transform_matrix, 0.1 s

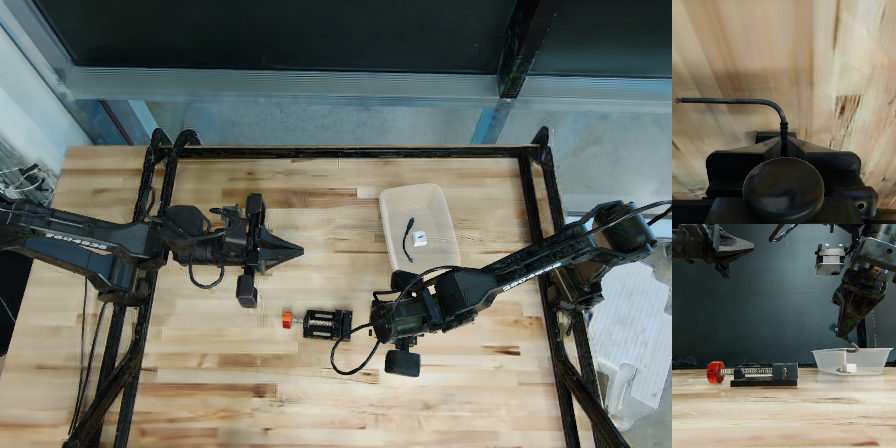R 377 86 83, 39 -5 -92, 10 100 -2, 6. Camera 455 317 1042, 2 -43 -90, -100 -2 -2
matrix: -0.915 0.095 0.393 0.377 0.080 0.995 -0.055 0.086 -0.396 -0.019 -0.918 0.083; gripper: 0.006

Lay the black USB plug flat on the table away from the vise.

matrix: -0.970 0.084 0.228 0.359 0.080 0.996 -0.028 0.091 -0.230 -0.009 -0.973 0.075; gripper: 0.000
